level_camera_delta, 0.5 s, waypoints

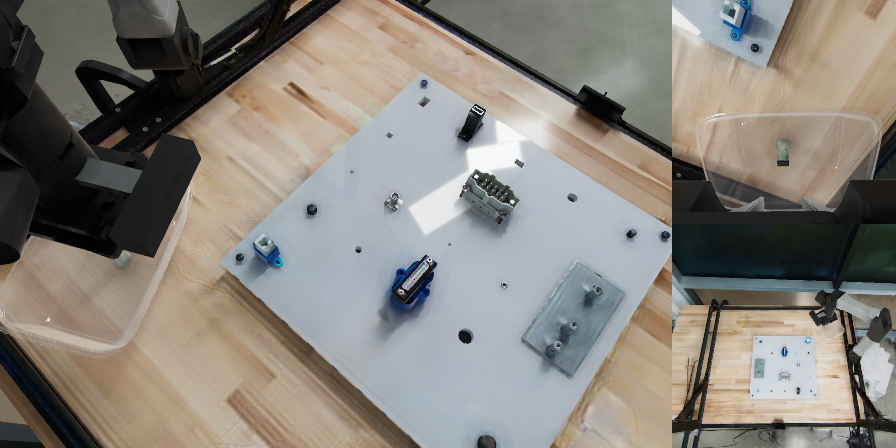R -258 416 216, 0 100 1, -27 1 -96, 38. Camera 534, 0 89 45, 100 0 0

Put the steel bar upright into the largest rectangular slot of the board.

R502566501500498499499
